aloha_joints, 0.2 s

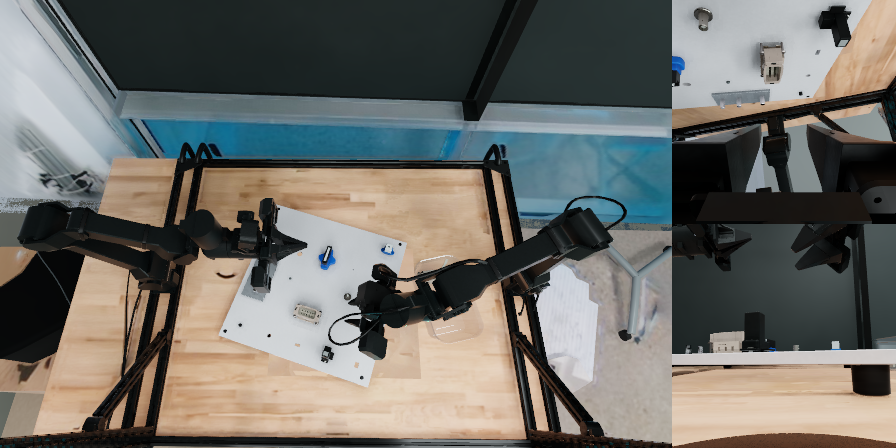R joints 23 94 69 -19 20 29, 437 118 176, 75 -6 -66, 19 97 13, 36. Camera 466 308 1027, 1 -42 -91, -100 -2 0
[0.393, 1.638, 1.200, -0.338, 0.352, 0.499, 0.45]

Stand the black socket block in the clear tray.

[0.457, 1.988, 1.665, -0.771, 0.315, 0.694, 0.45]
